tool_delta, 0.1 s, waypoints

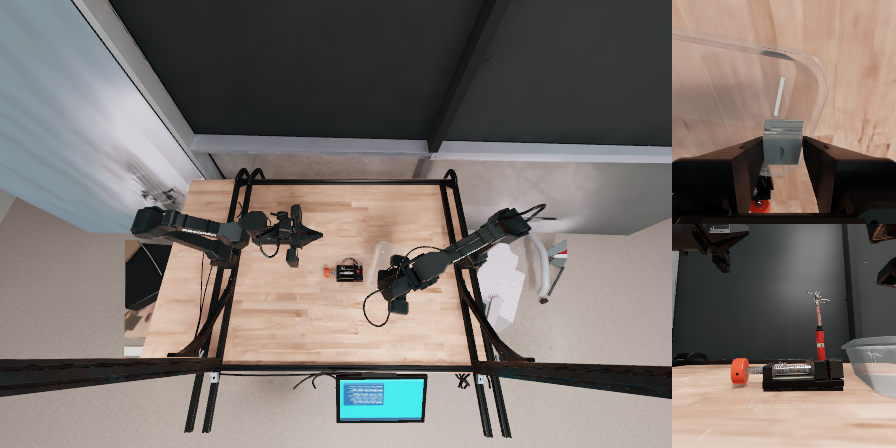R 180 950 213, -25 97 4, -14 0 -99, 30. Camera 1043, -1 90 43, 100 1 0

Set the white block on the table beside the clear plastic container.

R498513500495500480470
